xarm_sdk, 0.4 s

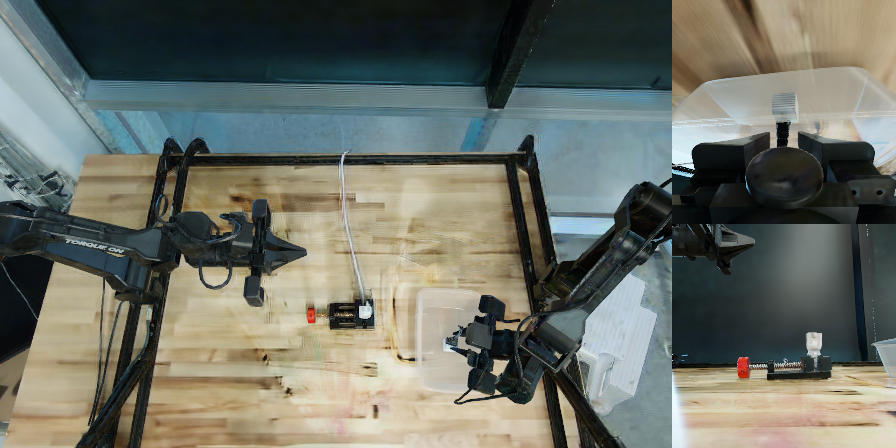R 223 116 53, 63 -19 -75, 24 97 -4, 28. Camera 462 305 1038, 2 -42 -91, -100 -1 -2
arm.set_servo_cartesian([223.0, 115.9, 53.0, -176.6, 41.3, 168.1])
arm.set_gripper_position(296)

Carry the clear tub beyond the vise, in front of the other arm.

arm.set_servo_cartesian([197.4, 121.2, 81.8, -172.7, 43.9, 182.4])
arm.set_gripper_position(303)
